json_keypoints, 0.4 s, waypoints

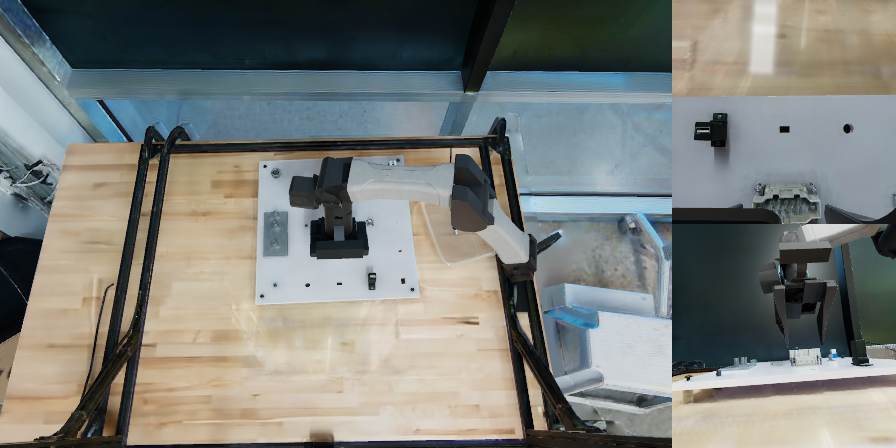R 422 -45 82, 0 45 -89, 100 1 1, 71. Camera 423 319 1069, 0 -39 -92, -100 1 -1
{"arm": {"points": [422.3, -99.1, 188.6, 376.9, -45.3, 81.4, 467.6, -44.1, 82.0]}}

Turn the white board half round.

{"arm": {"points": [423.4, -98.7, 169.3, 376.7, -45.3, 62.1, 469.1, -43.3, 62.7]}}
